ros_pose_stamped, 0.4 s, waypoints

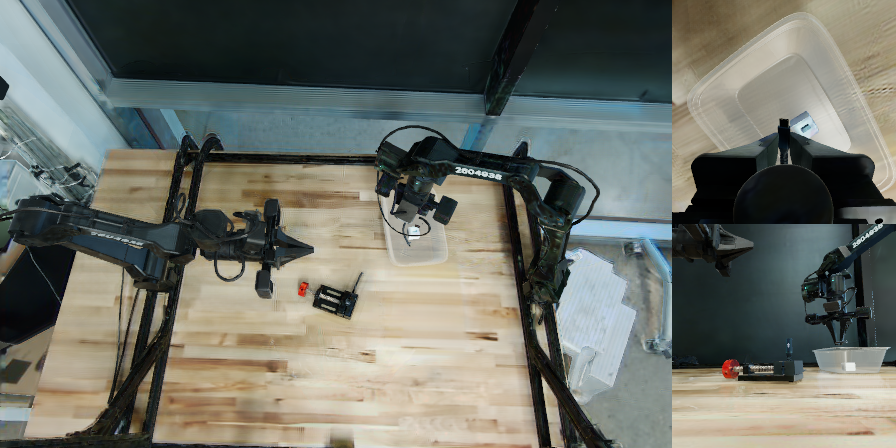R 306 -181 86, -1 0 -100, -89 45 1, 10. Camera 471 300 1057, 2 -41 -91, -100 -3 -1
pose: {position: {x: 0.3063, y: -0.1808, z: 0.0863}, orientation: {x: 0.525, y: -0.851, z: -0.003, w: 0.004}}
gripper: {position: 0.0103}

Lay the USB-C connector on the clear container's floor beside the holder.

pose: {position: {x: 0.3072, y: -0.1904, z: 0.0861}, orientation: {x: 0.533, y: -0.846, z: -0.003, w: 0.004}}
gripper: {position: 0.0040}
